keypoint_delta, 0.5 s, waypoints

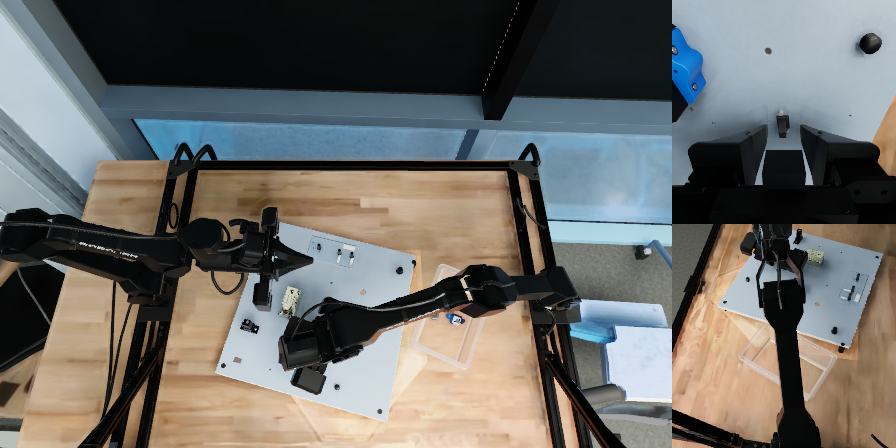R -57 992 183, -31 94 13, -35 1 -94, 32. Camera 1046, -1 90 43, 100 1 0

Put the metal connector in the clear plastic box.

R499504501488500469511500529
